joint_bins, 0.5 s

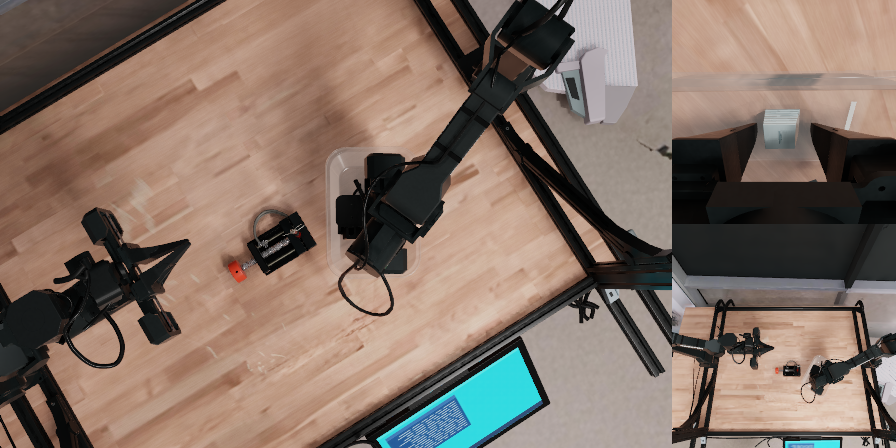R joints 23 98 54 -38 9 53, 290 93 18, 18 -10 -98, 51 86 1, 49. Camera 400 152 1180, -4 -7 -100, -86 52 0

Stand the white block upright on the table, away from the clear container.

128 128 128 128 128 129 0
